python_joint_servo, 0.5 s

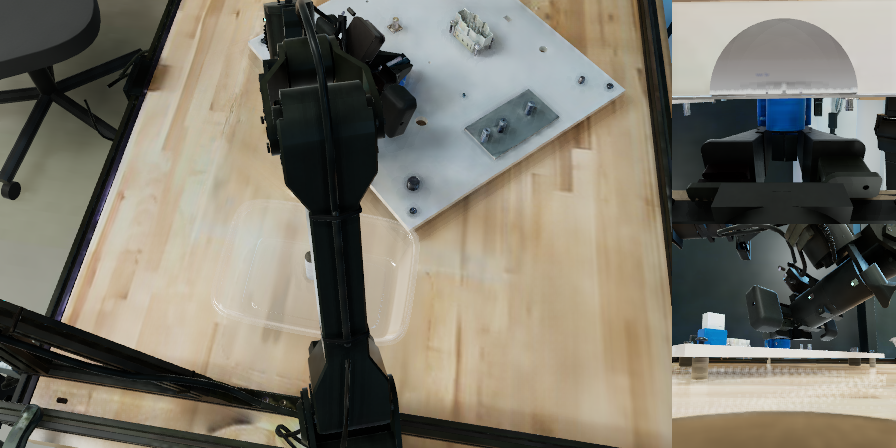R joints 18 124 63 24 58 33, 489 4 61, 66 -68 -32, 72 70 1, 18. Camera -115 2 709, 47 7 -88, 15 -99 1
arm.servo_j([0.314, 2.163, 1.105, 0.413, 1.018, 0.577])
arm.gripper.move(0.018)

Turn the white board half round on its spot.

arm.servo_j([0.226, 2.057, 0.842, 0.841, 0.722, 0.273])
arm.gripper.move(0.000)
